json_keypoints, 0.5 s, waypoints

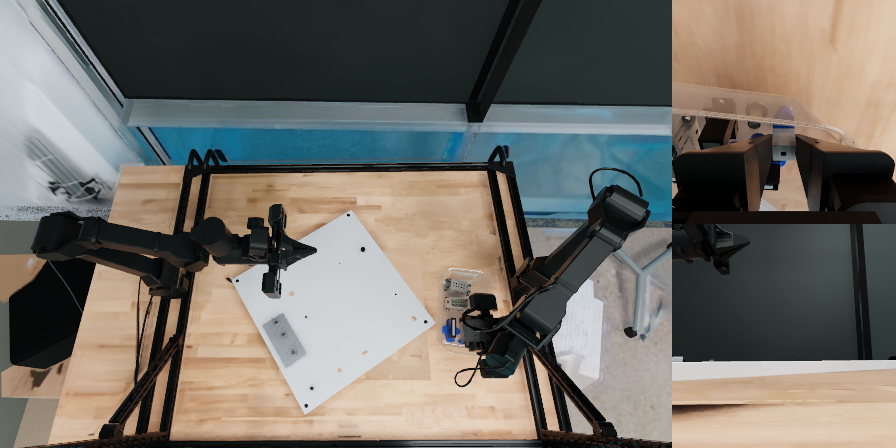R 165 143 36, 31 1 -95, -1 100 0, 16. Camera 478 300 1028, 2 -43 -90, -100 -1 -1
{"arm": {"points": [127.3, 142.7, 150.4, 164.7, 125.2, 36.3, 164.3, 161.6, 36.3]}}

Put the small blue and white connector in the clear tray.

{"arm": {"points": [127.2, 142.2, 150.4, 164.8, 117.7, 36.1, 164.2, 169.1, 36.5]}}
